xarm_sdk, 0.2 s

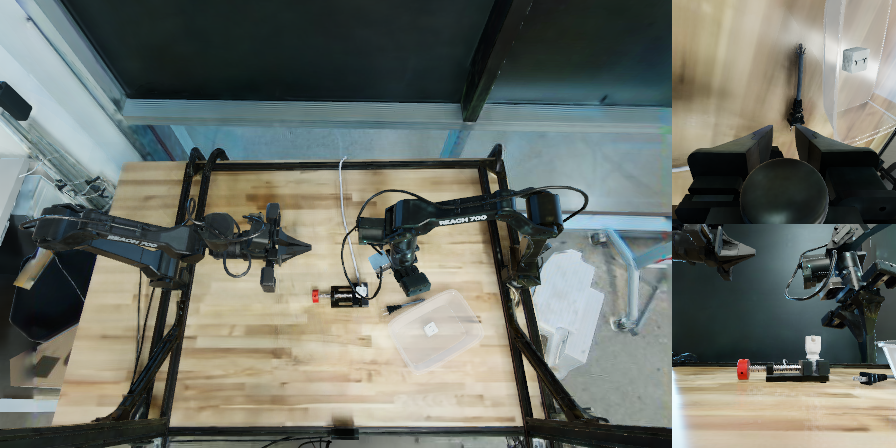R 317 26 87, -4 36 -93, -32 88 35, 20. Camera 466 307 1031, 1 -42 -91, -100 0 -1
arm.set_servo_cartesian([316.8, 26.5, 86.6, 159.3, 4.6, -161.8])
arm.set_gripper_position(218)

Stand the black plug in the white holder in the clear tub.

arm.set_servo_cartesian([316.9, 23.4, 84.3, 158.0, 3.8, -164.7])
arm.set_gripper_position(234)
